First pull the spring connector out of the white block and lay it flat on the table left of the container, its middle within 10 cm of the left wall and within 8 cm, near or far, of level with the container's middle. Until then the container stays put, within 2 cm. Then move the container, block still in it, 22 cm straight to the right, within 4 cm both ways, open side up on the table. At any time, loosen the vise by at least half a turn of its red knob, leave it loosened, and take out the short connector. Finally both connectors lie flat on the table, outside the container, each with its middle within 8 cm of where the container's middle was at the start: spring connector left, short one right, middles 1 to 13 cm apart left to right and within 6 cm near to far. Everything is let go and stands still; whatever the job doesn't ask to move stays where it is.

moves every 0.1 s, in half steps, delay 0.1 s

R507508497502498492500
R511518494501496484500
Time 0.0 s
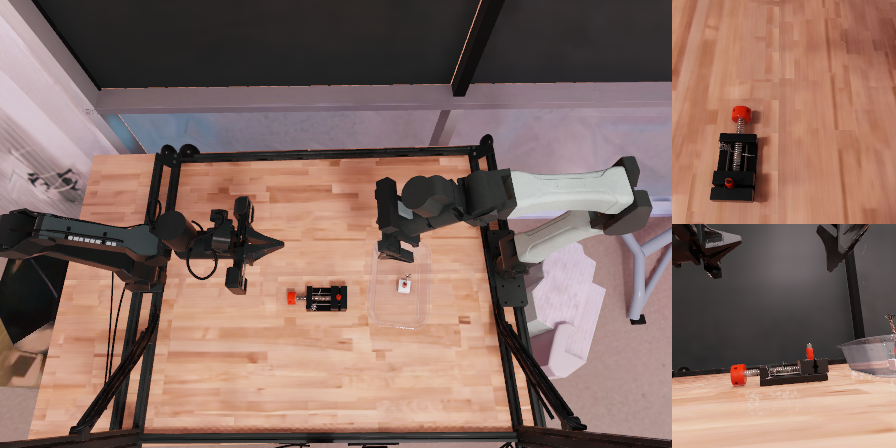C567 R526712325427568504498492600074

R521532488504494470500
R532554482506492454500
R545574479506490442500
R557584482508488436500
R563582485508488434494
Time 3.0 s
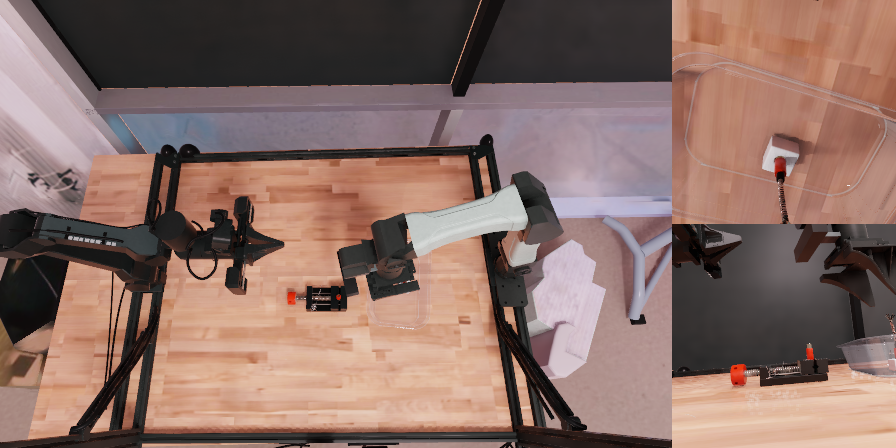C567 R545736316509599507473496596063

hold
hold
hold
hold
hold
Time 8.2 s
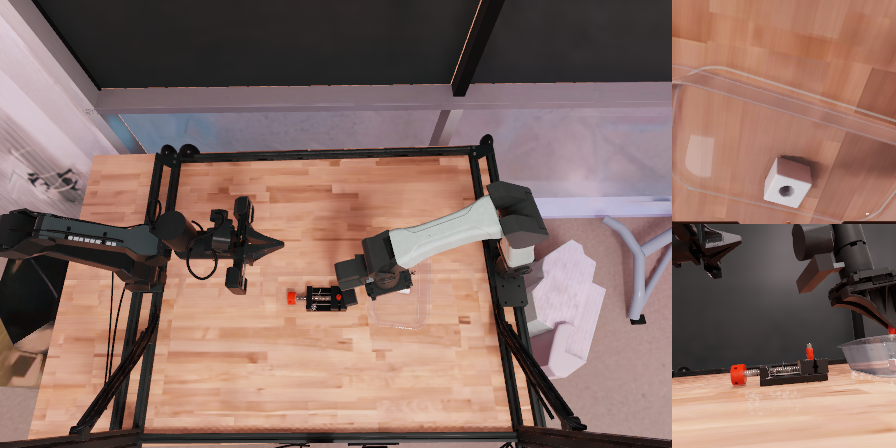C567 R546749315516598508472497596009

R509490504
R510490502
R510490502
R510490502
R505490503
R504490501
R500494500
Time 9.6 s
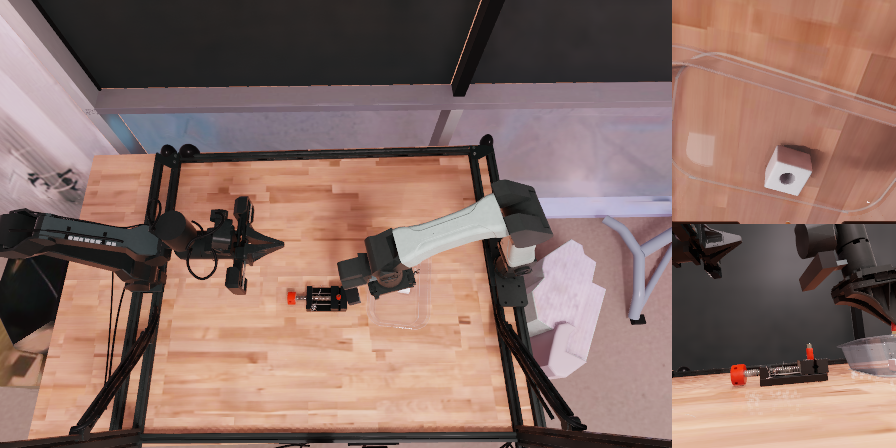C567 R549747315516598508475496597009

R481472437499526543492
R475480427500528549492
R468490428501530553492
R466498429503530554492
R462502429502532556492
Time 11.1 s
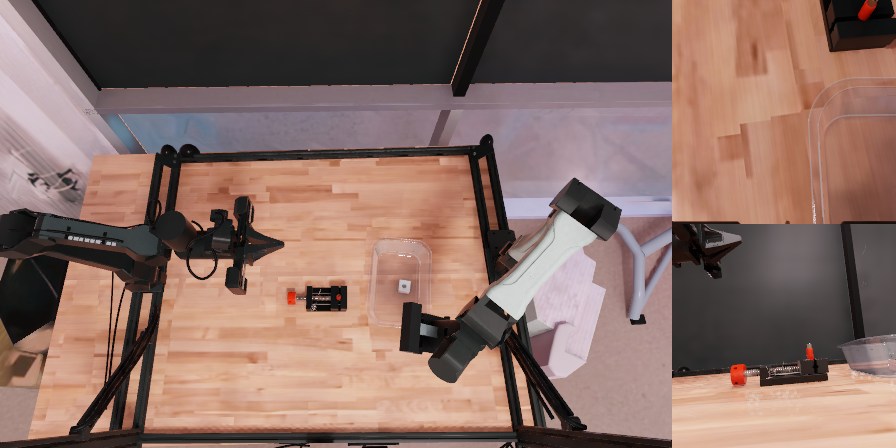C567 R550753281441579518512486598009

R460544477497508563492
R459534473494506556492
R460528469492506549492
R463516472490506537492
R469512473490504527492
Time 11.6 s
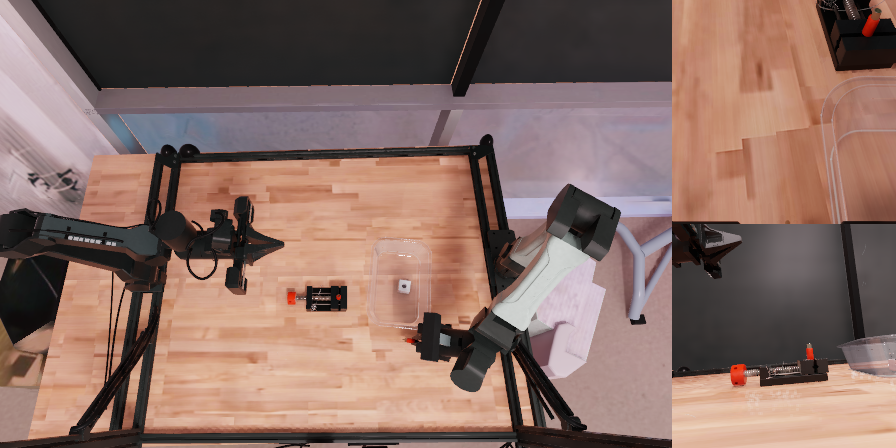C567 R548763281423561520514486598009

R475510474490504518492
R482516478493502513492
R491522484496500509492
R494524489496500507492
R494520489497500505492
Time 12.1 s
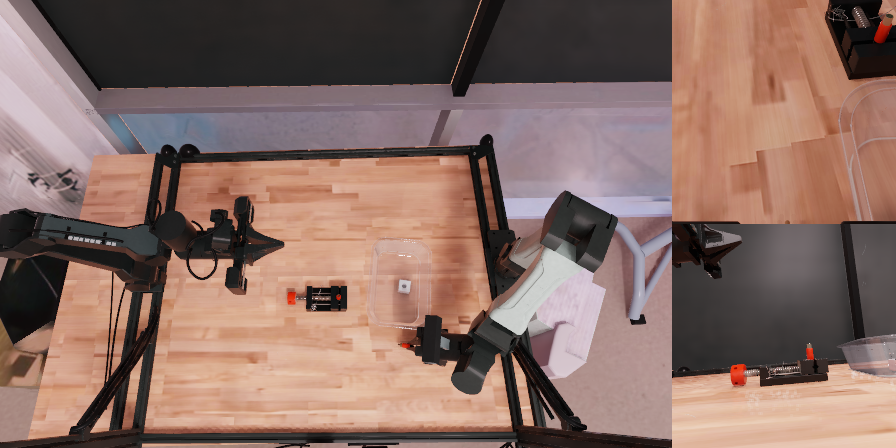C567 R546765279420558518515491598009

R492520488497500505492
R492520488497500505492
R492518490
R494514491
R494510491
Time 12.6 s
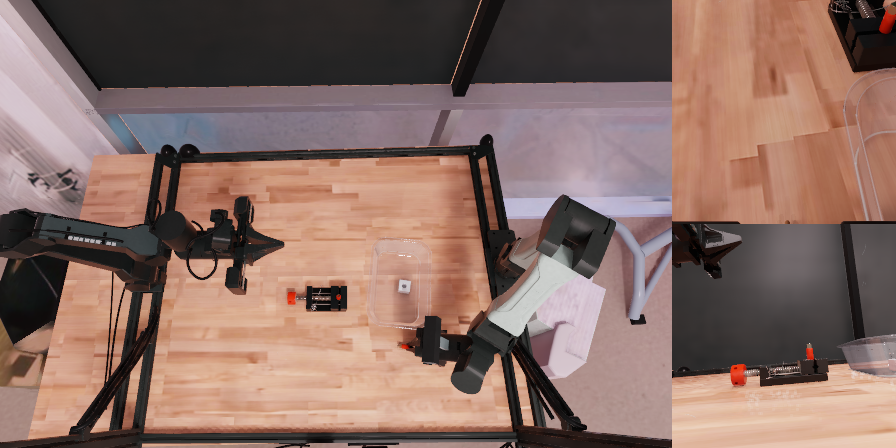C567 R546767278420558517515492599009

R494508491
R495510493
R495510493
R495508495
R497502497
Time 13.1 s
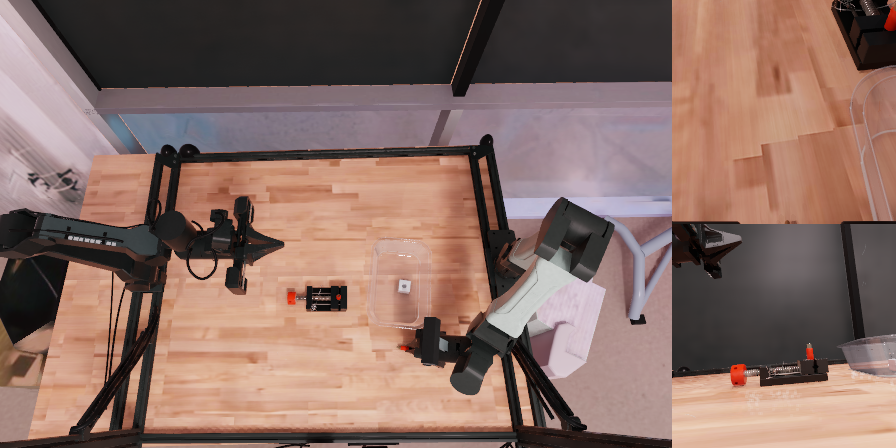C567 R545768277420557517515493599009

hold
hold
hold
hold
hold
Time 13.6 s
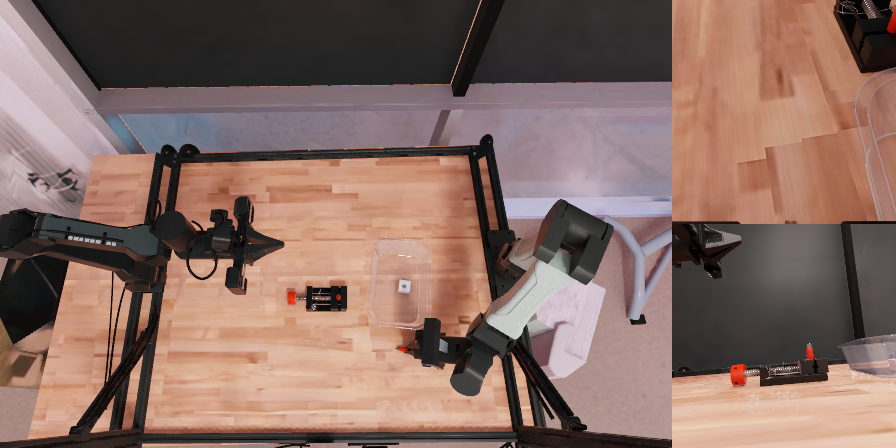C567 R545768277419556517516493599009

R502502500502500500516
R502502500502500500516
R502502500500500500515
hold
hold
hold
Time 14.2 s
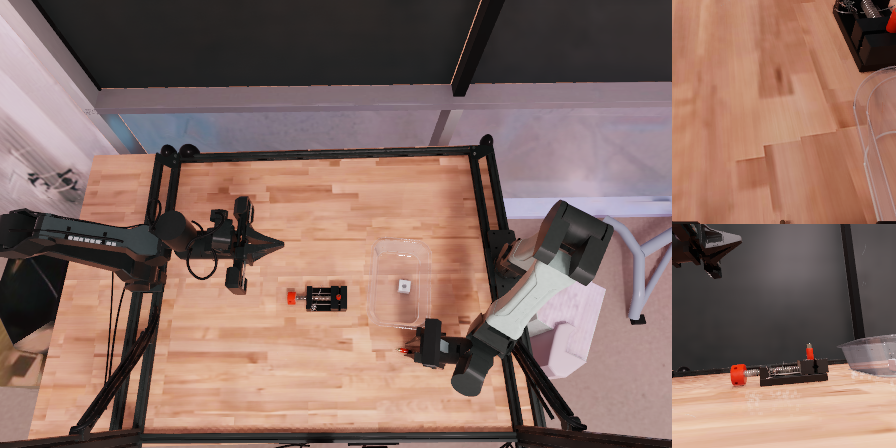C567 R545768277419556517515493599023

hold
R503492495499498487500
R506484489497496475500
R509464488499496459500
R509444486497496448500
R511432494496496442500
R523436507501496437500
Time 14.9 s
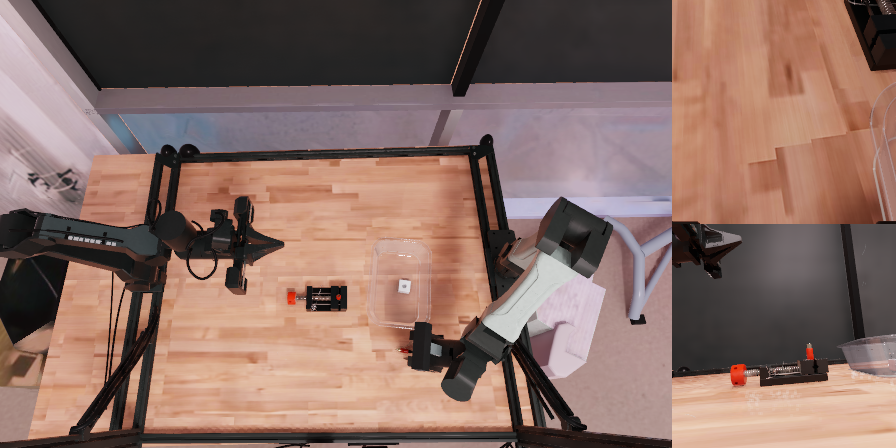C567 R543761274429568516514492599023

R532448523506492432500
R538452533511490429500
R536462544512490427513
R536472553514488427513
R535482555512490433516
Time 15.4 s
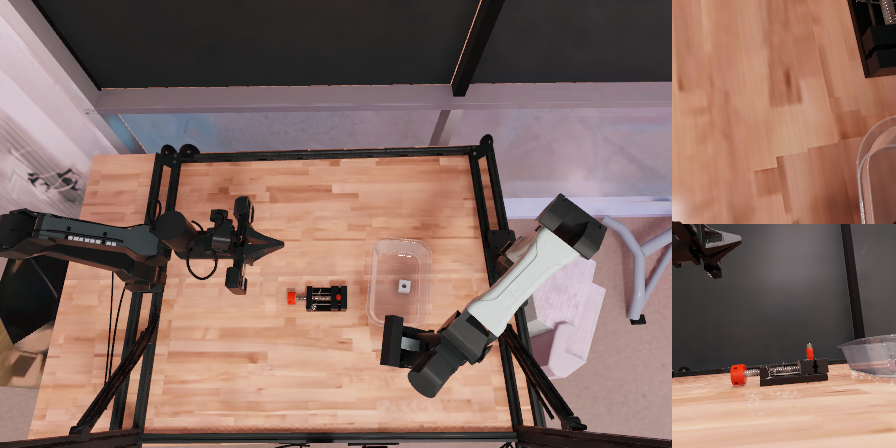C567 R541750276453587517512487598039

R536486551510490443508
R535486538506492452506
R531486529504492462500
R522484521501494467500
R516484520500496473500
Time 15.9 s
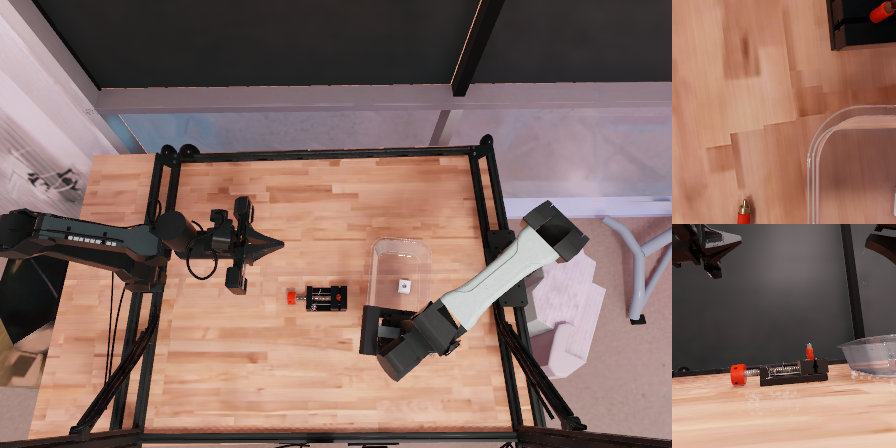C567 R543748283474594522506479598046

R510482519501500478500
R508482518500502480500
R509484514499500484500
R510488508499500485500
R511490504499498487500
